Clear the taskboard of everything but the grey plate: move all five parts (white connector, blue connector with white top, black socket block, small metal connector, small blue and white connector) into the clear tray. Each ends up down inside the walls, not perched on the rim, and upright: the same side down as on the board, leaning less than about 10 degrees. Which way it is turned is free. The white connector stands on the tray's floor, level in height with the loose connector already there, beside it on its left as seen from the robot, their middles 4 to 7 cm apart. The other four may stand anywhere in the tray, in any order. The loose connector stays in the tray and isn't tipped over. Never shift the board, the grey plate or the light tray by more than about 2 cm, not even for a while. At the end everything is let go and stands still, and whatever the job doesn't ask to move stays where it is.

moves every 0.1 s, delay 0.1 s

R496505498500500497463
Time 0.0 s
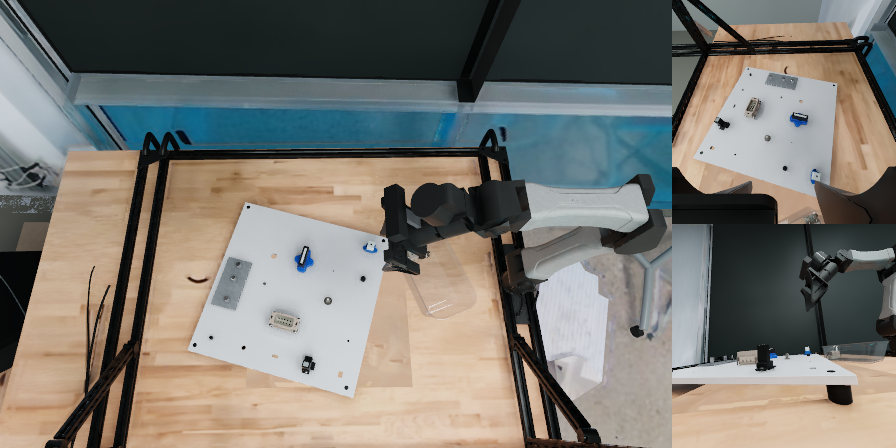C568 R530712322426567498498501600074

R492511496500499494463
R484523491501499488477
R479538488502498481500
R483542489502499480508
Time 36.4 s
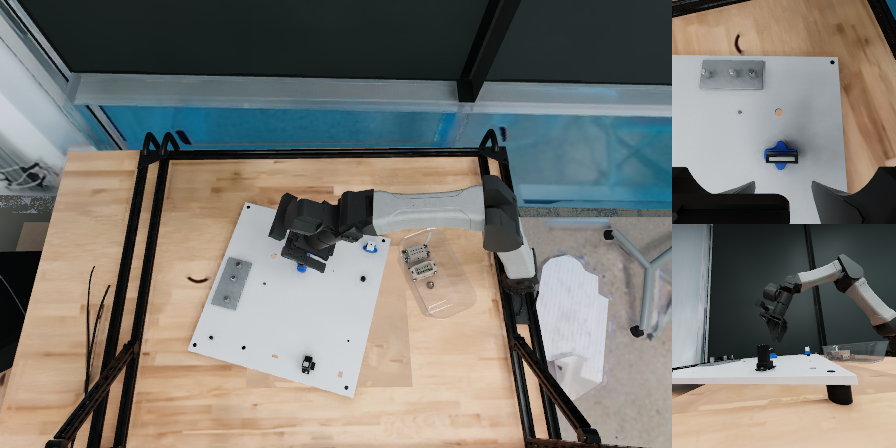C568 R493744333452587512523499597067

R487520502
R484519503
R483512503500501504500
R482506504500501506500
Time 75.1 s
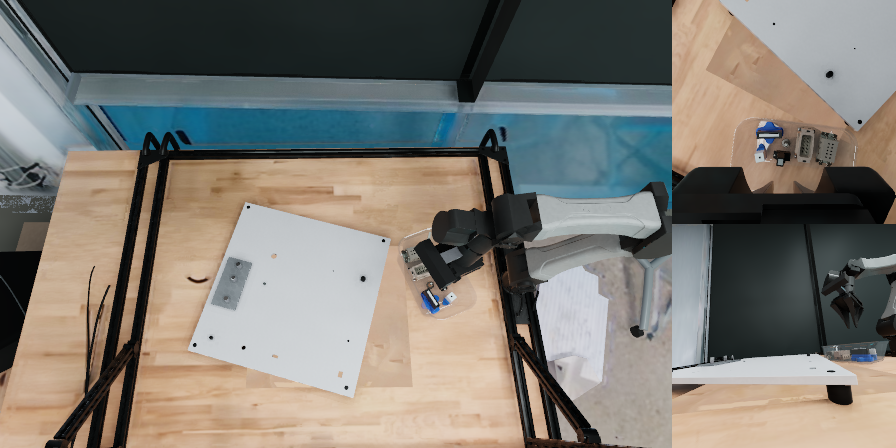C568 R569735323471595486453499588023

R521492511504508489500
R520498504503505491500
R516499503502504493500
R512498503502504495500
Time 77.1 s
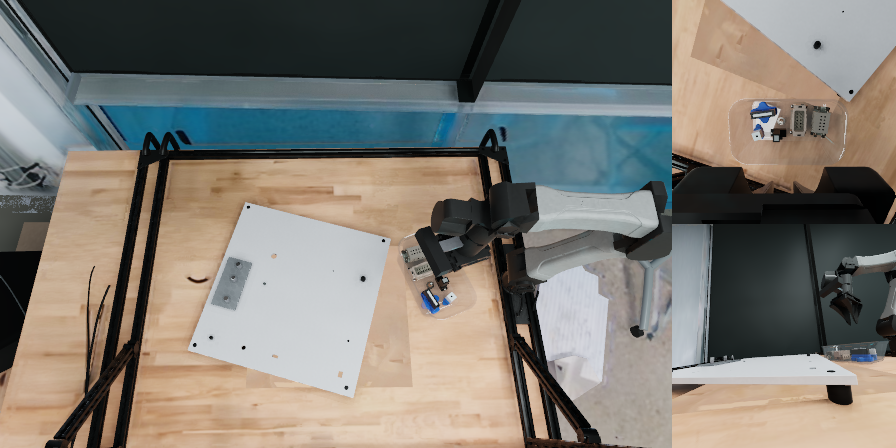C568 R574732327482598492461500592023

hold
hold
hold
hold
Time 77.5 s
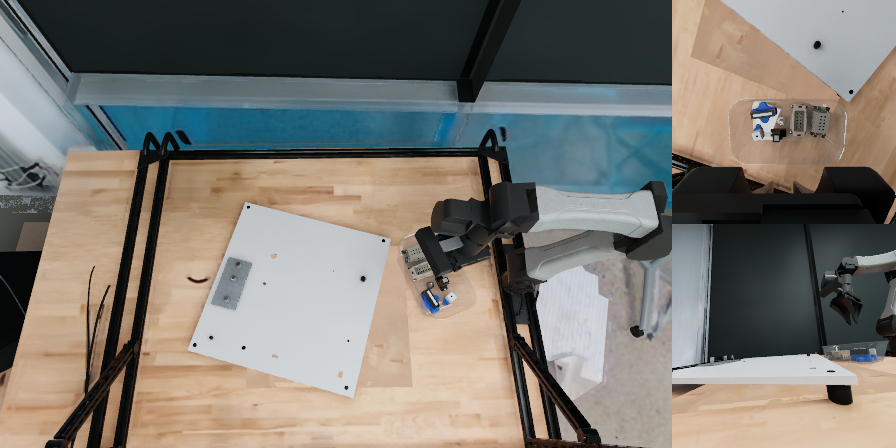C568 R574732327482598492461500592023

done
